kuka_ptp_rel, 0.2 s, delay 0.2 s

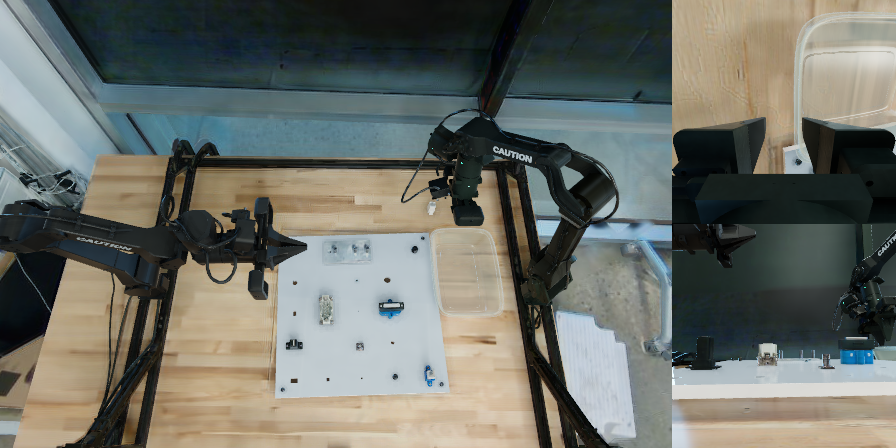R joints -51 103 70 -74 -10 -53, 181 -173 85, -4 33 -94, 0 94 33, 32. Camera 474 303 1049, 1 -42 -91, -100 -2 0

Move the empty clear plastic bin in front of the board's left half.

PTP_REL {A1 -0.45, A2 -0.55, A3 -1.25, A4 0.25, A5 -0.53, A6 -0.64}
GRIP(32.7)
